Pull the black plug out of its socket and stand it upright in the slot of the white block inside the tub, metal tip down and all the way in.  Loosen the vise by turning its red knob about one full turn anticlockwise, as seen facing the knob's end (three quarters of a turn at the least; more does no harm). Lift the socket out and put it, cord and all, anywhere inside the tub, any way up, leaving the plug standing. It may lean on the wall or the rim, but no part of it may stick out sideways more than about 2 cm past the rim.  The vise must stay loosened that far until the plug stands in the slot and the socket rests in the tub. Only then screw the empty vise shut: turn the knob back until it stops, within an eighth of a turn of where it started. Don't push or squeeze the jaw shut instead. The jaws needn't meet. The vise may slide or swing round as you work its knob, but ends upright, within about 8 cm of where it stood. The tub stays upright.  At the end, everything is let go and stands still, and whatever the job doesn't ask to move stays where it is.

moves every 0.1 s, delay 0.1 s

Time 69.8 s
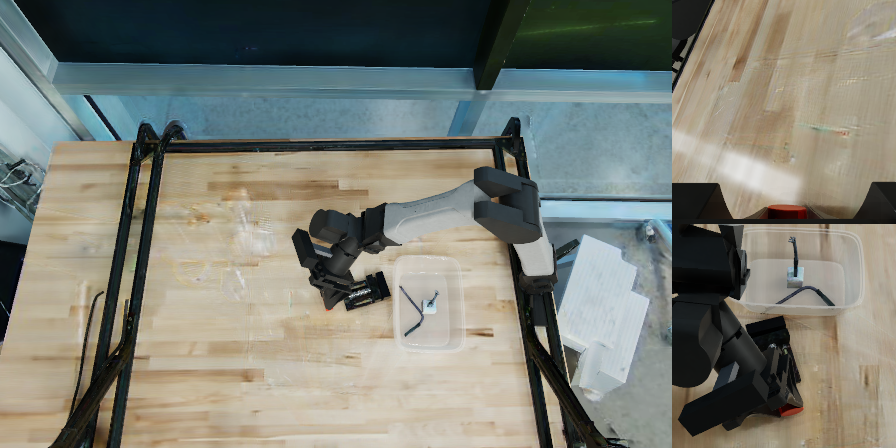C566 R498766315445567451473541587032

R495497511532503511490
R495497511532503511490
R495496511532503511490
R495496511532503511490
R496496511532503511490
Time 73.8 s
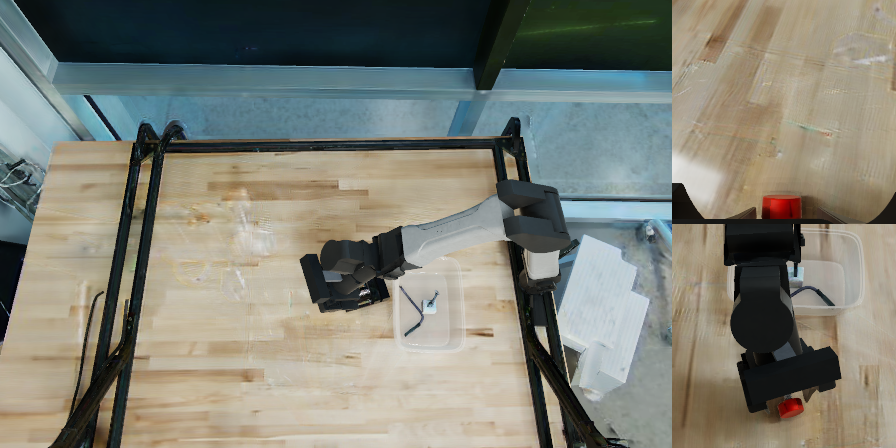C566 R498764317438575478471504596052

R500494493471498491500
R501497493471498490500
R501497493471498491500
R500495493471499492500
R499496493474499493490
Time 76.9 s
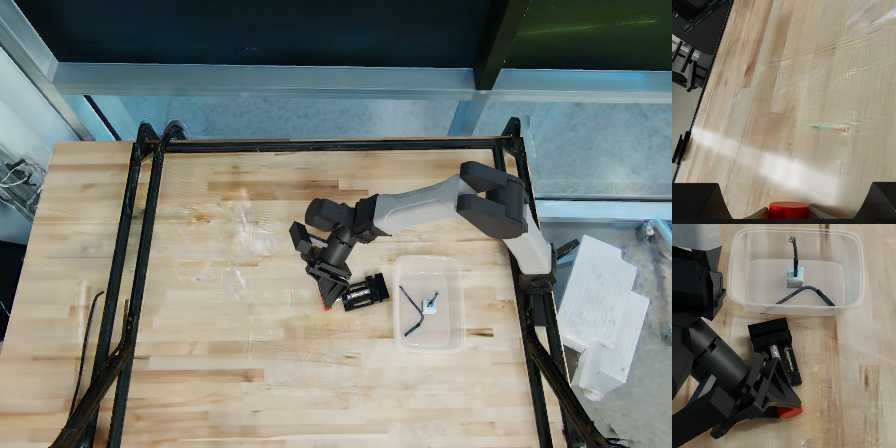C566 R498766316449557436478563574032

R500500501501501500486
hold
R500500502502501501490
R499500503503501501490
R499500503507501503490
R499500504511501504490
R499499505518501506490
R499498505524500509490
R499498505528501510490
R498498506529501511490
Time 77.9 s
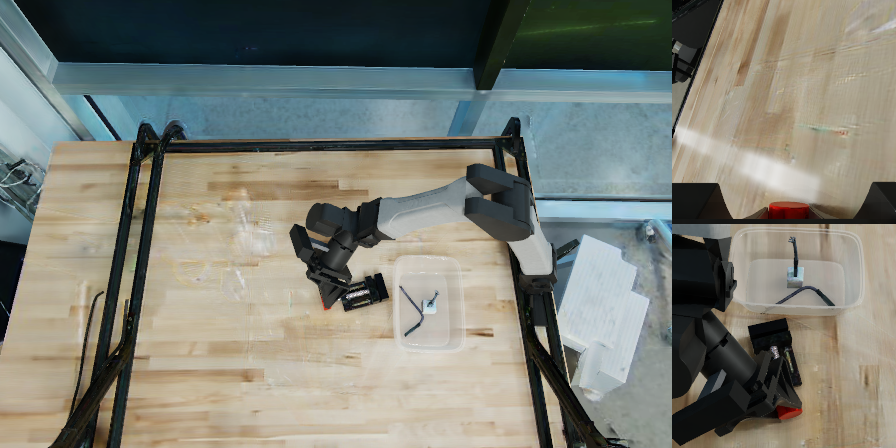C566 R497766316447564444475552582032

R498497507529501511490
R498497507529501511490
R498496507530501511490
R498496507530502511490
R498496507529502512490
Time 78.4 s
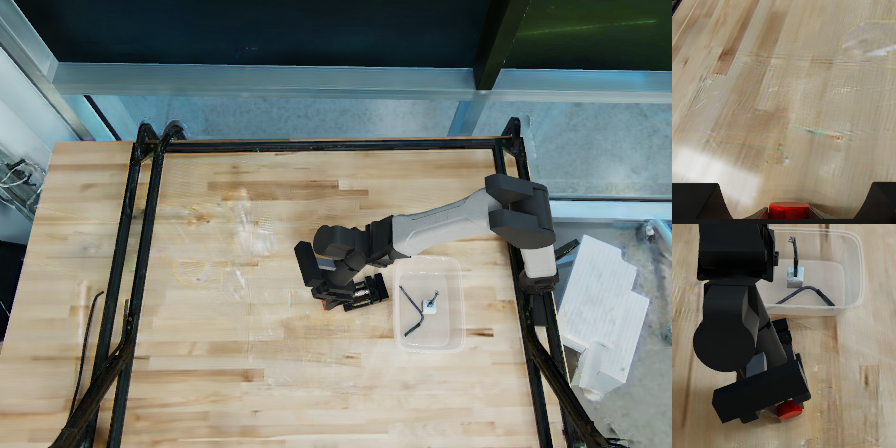C566 R497766316441574468471518594032

R498495507529502512490
R499495507528502511490
R499495507528502511490
R500496506528501511490
R501496506528501510490
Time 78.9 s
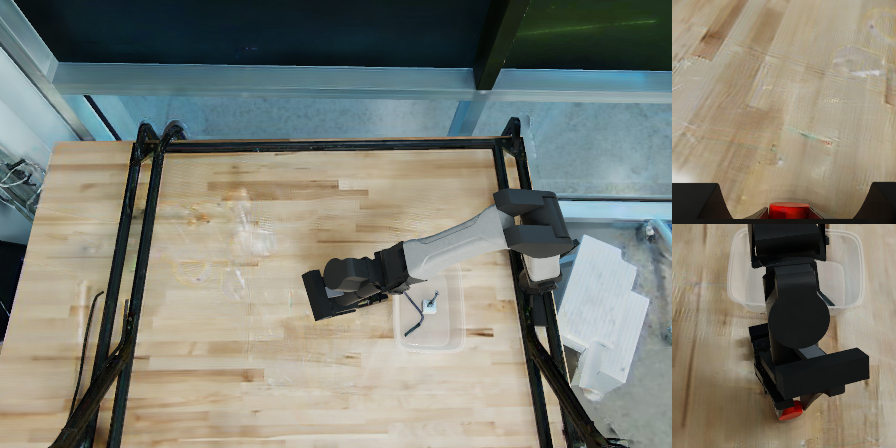C566 R497766316432573493471482594032

R501496506528501510490
R501495505527502510490
R500495506528502511490
R499496507528503511490
R499496507528502511490
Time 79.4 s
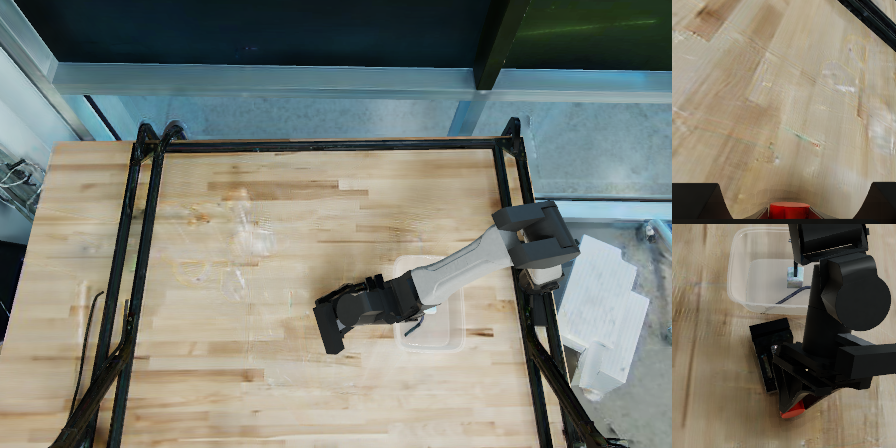C566 R498765315425563518473446580032

R499495506528503512490
R499493505527502512490
R500493504527503512490
R501494503523502511490
R501495502520502510490
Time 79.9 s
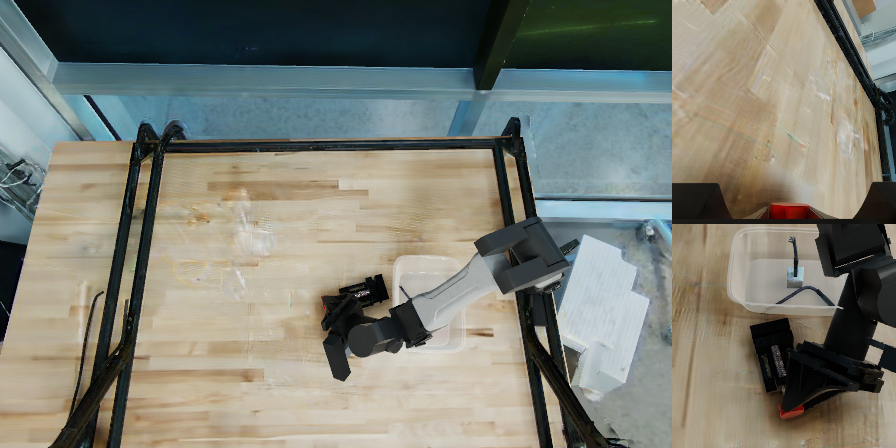C566 R498765315420548534478422559032

R502496501513501507514
R502497500507501505511
R502498499500501502510
R504505495495499498500
R505504494488499495504
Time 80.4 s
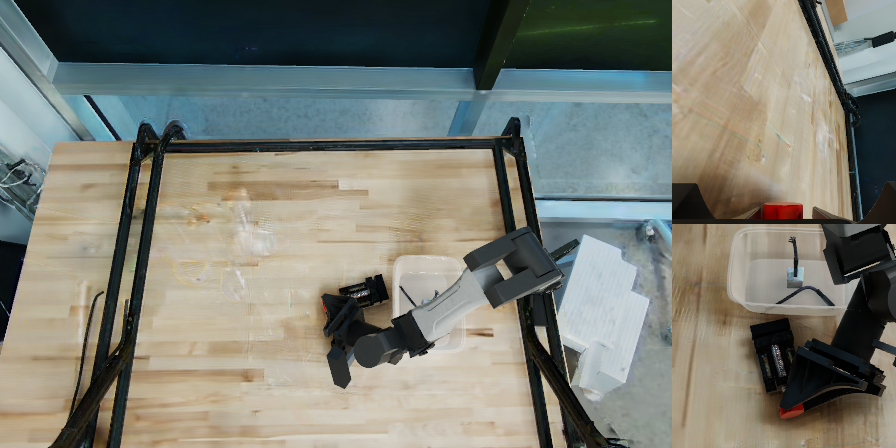C566 R497764316418538542484414548043

R506502492483499492505
R506500490477498490508
R506498488473497489505
R505496490471497489506
R505495491470497489500
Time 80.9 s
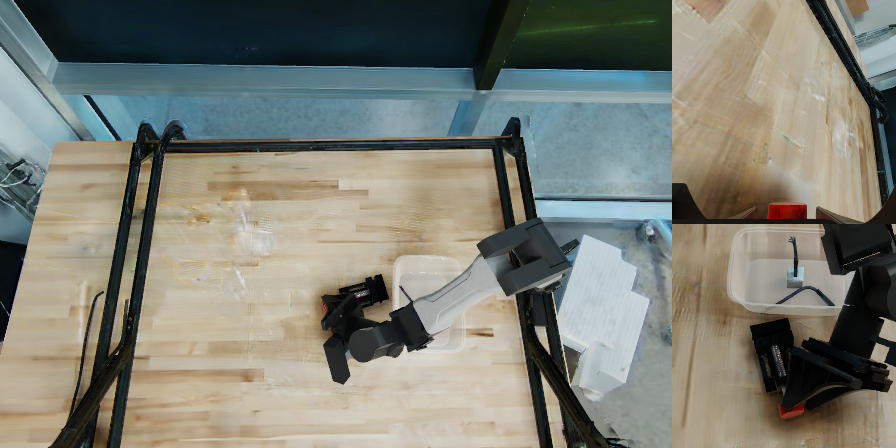C566 R498763314420550533480426564051

R505496492470497489500
R506498491469497489500
R507499491469497489500
R507499491469496488500
R507497491469496489500
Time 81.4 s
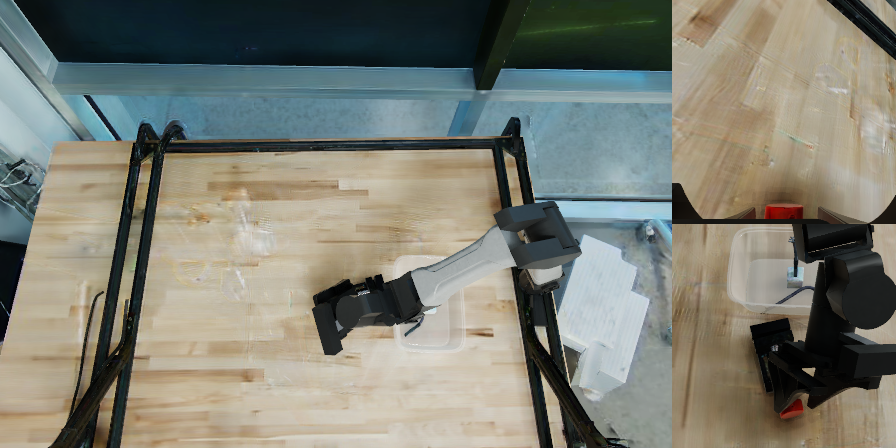C566 R497763315427566514474454585053

R506495490469496489500
R507493489469496490500
R507492488469497490500
R507491488469497490500
R507492489469496490500
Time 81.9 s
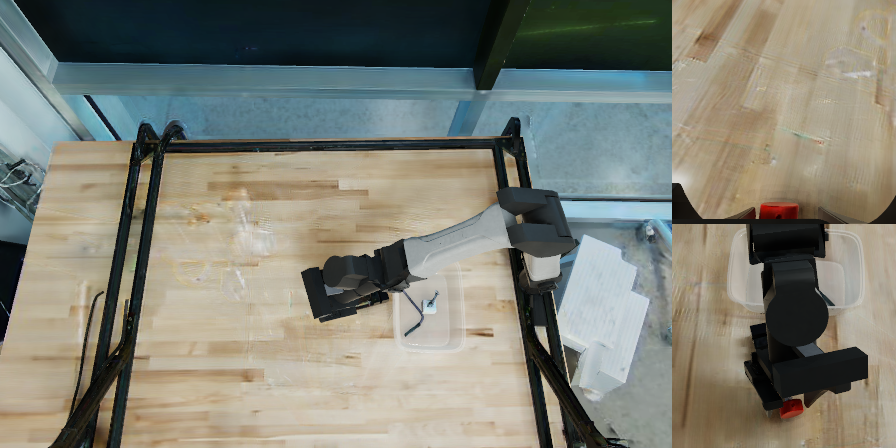C566 R497763317434574490472487595053

R507494489469496490500
R508499490468496489500
R509504489468496487500
R511507488468496486500
R510506487469496487500
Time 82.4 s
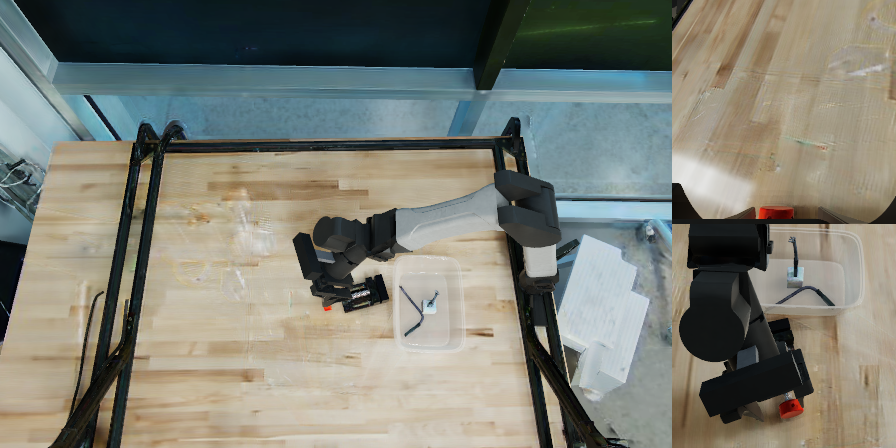C566 R495761319439571465472522593053

R509503487469496489500
R508503487471497490489
R508504488473497491489
R507502488480498493494
R506504489485498495500
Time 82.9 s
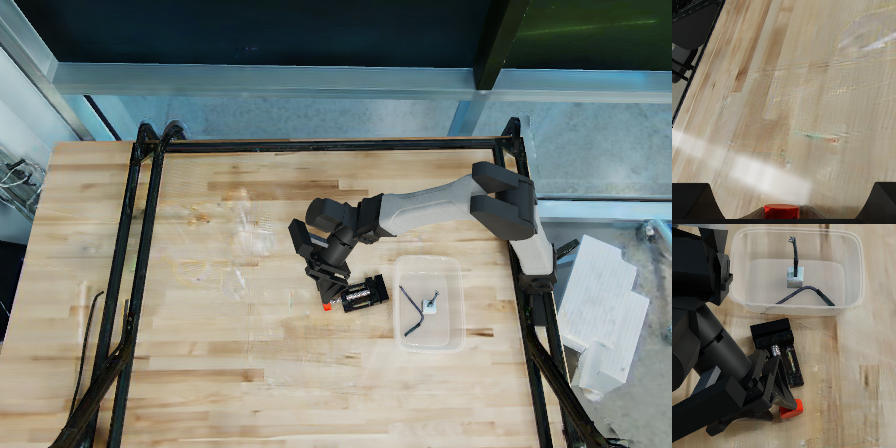C566 R496764318446562442476554581043

R505503490489498496500
R503503491491498498500
R503504493494499498500
R503503494495499499500
R503502495496499499500
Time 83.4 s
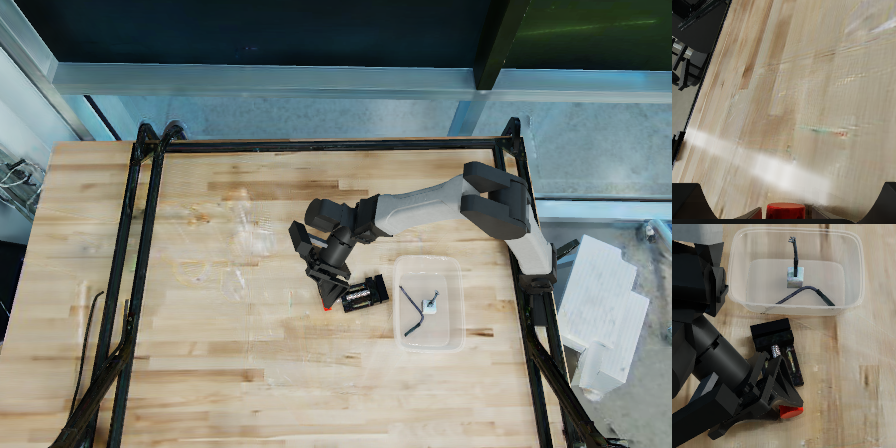C566 R497765316448559438477560577042

R504502495496499498500
R505503495496499498500
R505503495496499498500
R505503495496499498500
R505504496497499498500
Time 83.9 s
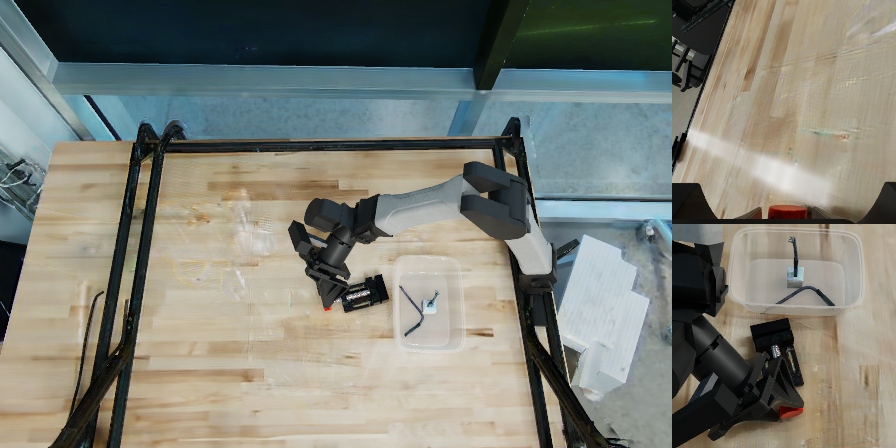C566 R497765316448558437476561576042

R505505497498499498500
R504504498
R503503499
hold
hold
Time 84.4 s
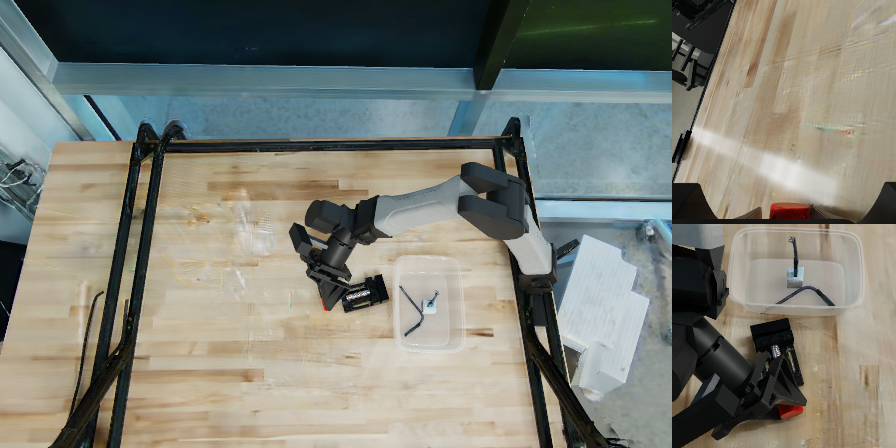C566 R498766315449557435476563574042

hold
hold
R500500500500501500475
R500500500500500500475
R500499501500500500485
R499499501501500500486
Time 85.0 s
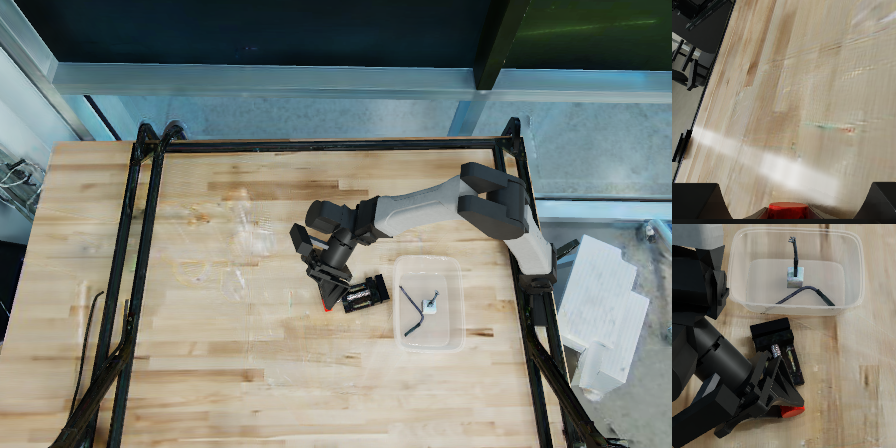C566 R498766315450557435477563574032

R499499501501500500486
hold
R499499501502501501490
R498499502503501501490
R498499503507501502490
R497499505512502504490
R497499507518503506490
R497499508525503508490
R496498508529503510490
R496498509530503510490
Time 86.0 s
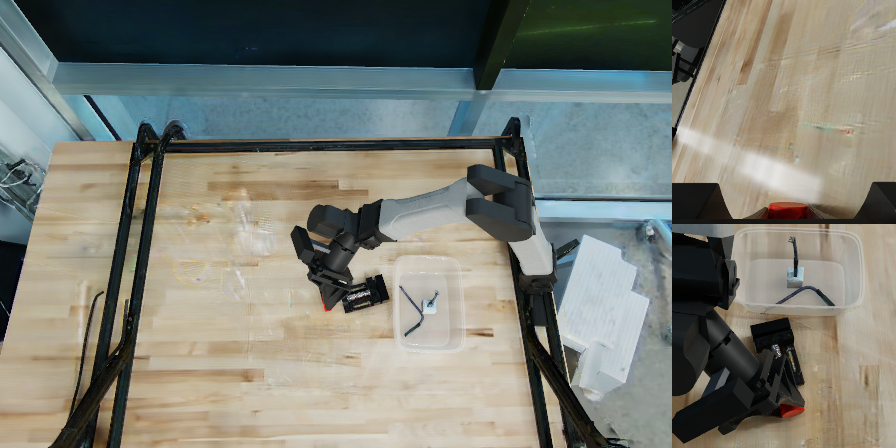C566 R498766315446565446475549583032

R496498509531503511490
R496497509531503511490
R496496509531503511490
R495496510531503511490
R496496509531503511490
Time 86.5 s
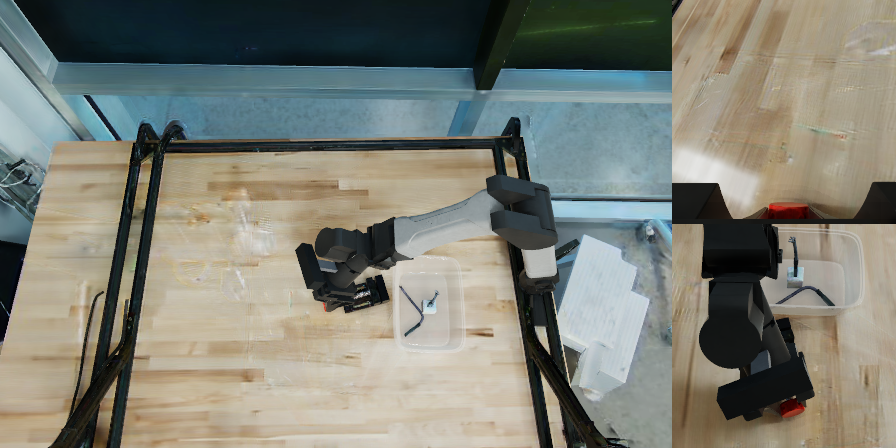C566 R498766315440573468471518594032

R496495509530503512490
R496495508530502512490
R496495508529502511490
R496495508529502511490
R497496507529502511490
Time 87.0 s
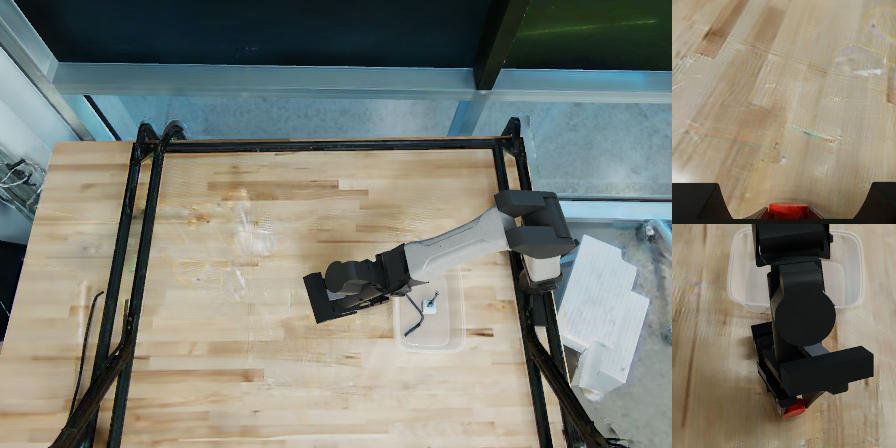C566 R498766315433574494471481594032

R498495507529502511490
R498495507529502512490
R497494507529502512490
R496494507529503512490
R496493506529503512490
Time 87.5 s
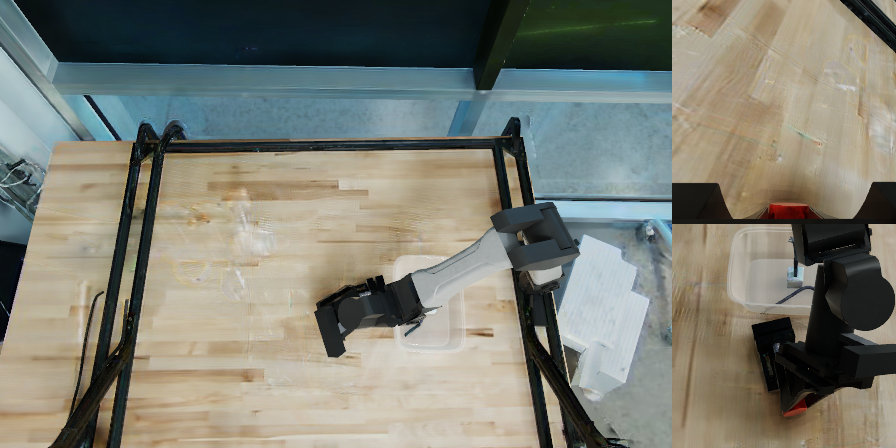C566 R498766315425564517473447580032

R496493506528503513490
R497493505527503513490
R497493503526502513490
R498494503522502511490
R499495502518501509490
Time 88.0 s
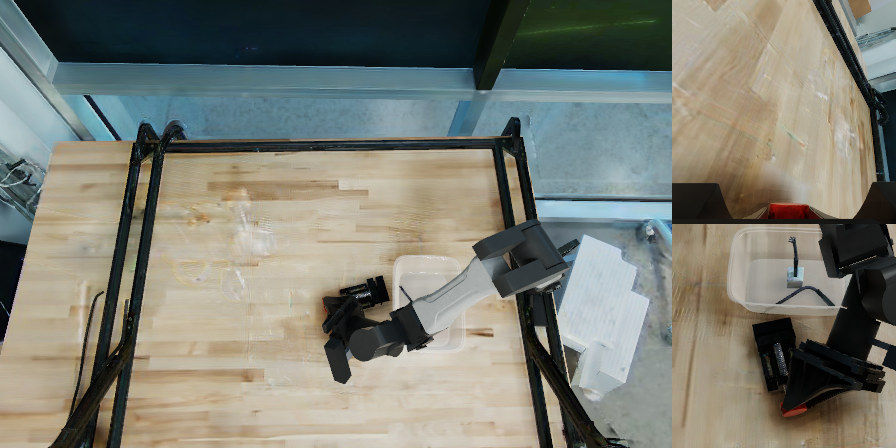C566 R498765315419545538480418554032

R499496501511501507490
R499498501506501505490
R499499500502501504490
hold
hold
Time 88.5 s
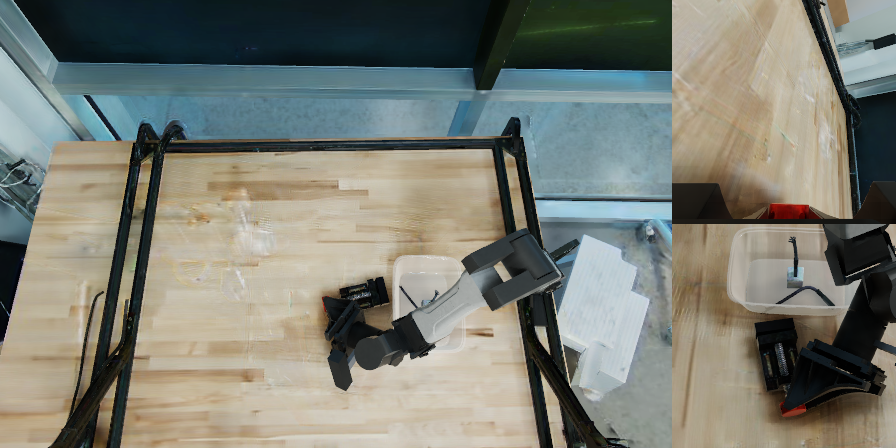C566 R498765315417538542483413546032

hold
R500499499500500502514
R500499499500500502510
R500499499499501501509
R501503497
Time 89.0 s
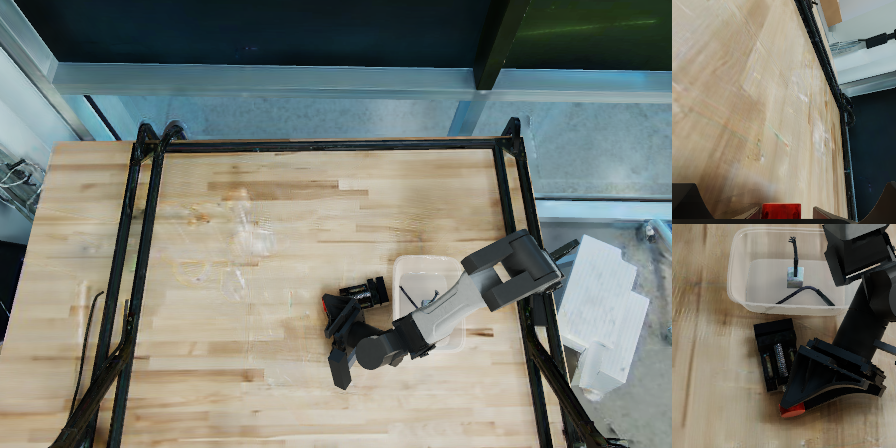C566 R498764316417535543486412545043

R502503497494501497500
R503504497491502495500
R504499496486503492506
R506494496482504489506
R509483495477502488508
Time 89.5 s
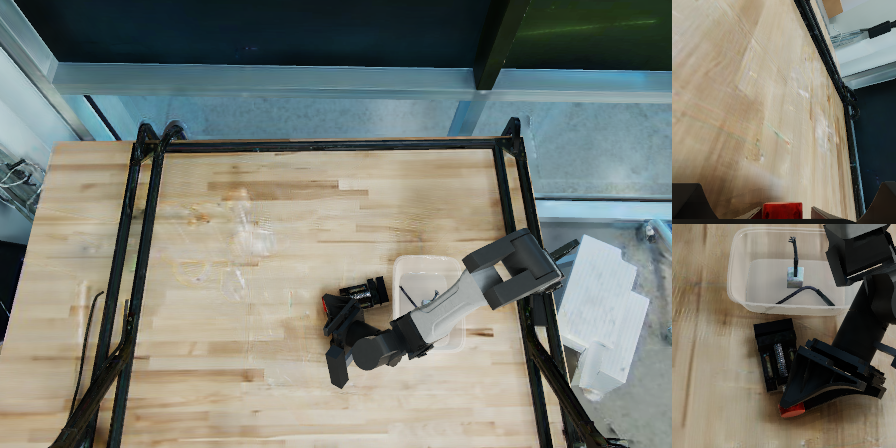C566 R498764316419539545488415552044

R512473495474501488500
R513459500473501490505
R511449505473502492500
R509451506476501494500
R509457503480500495500
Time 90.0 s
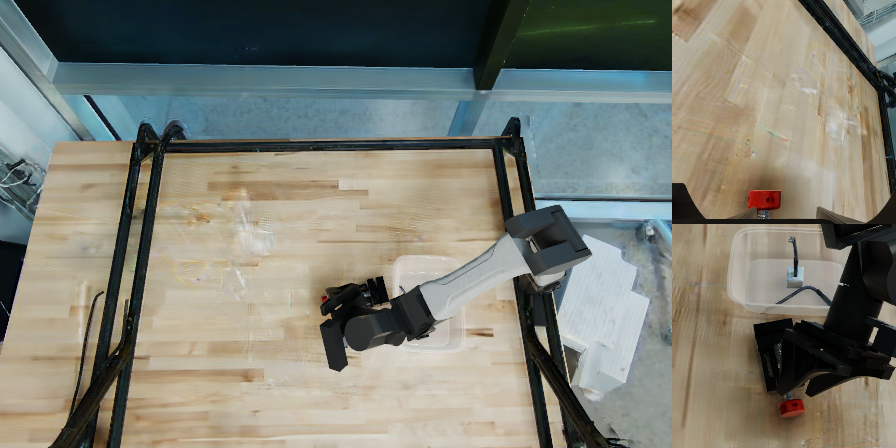C566 R500753315424558531482436575051

R509473501486499495500
R508483500491499496500
R507488501495499497500
R505487501497500499500
R502484502
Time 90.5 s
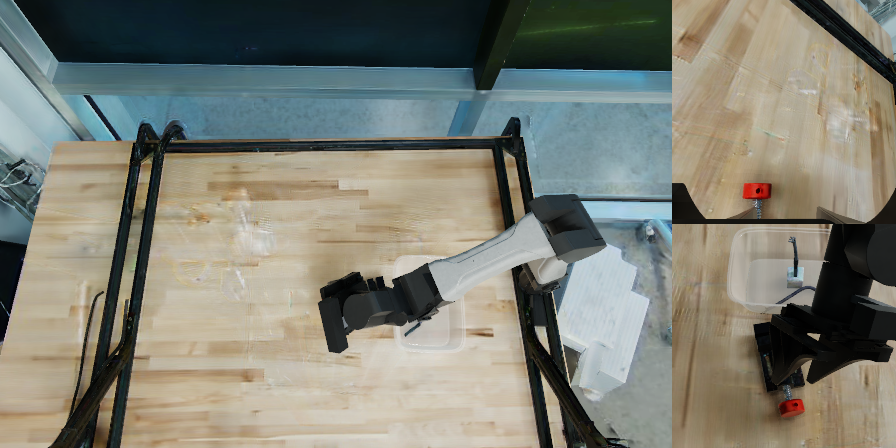C566 R501748316427564523479447582051

R501483502497500502500
R500482502497500502500
R500482502498500502500
R499483503498501502500
R498486501
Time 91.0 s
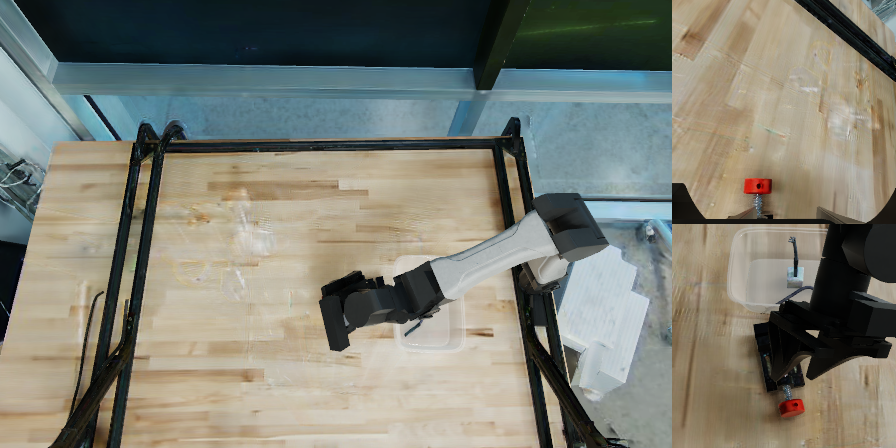C566 R502745316427565522479448583051

R499493501
hold
R502504500
R501504501
R500503500
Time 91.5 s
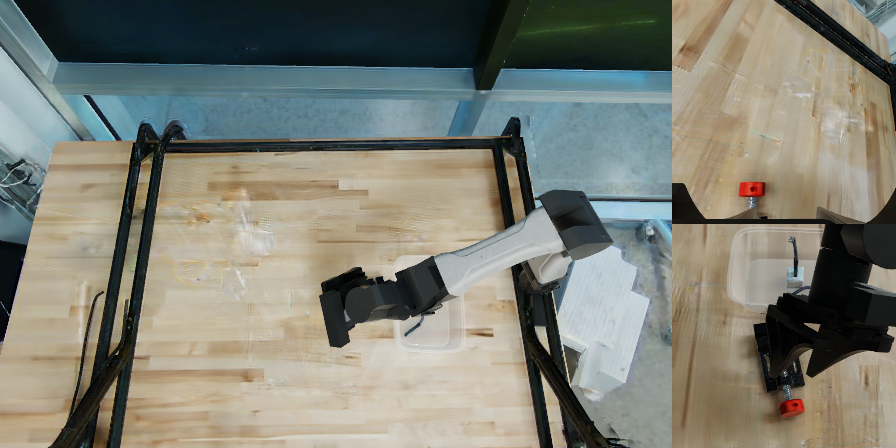C566 R502743316427564522480449584051

R500503500
R500502500
R500503500
R500502500
R500502500
R500502500
R500502500
R500502500
R500502500
R500502500
R500502500
hold
R500502500
hold
hold
hold
hold
R500502500
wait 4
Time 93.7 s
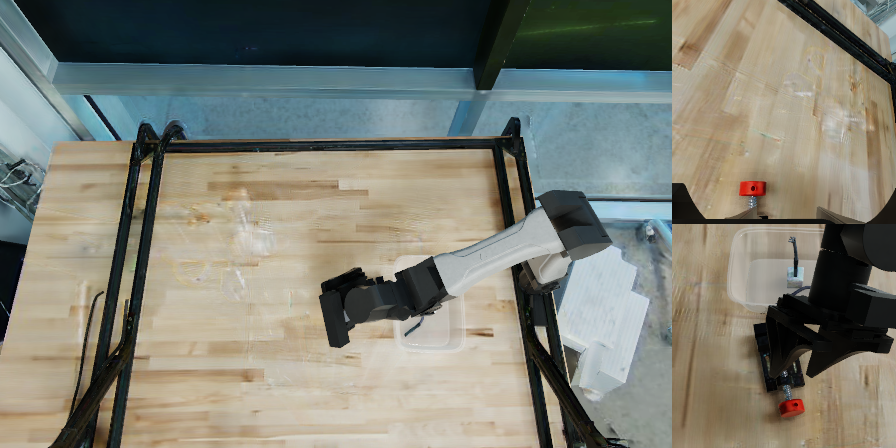C566 R502743316427565522480449584051

done
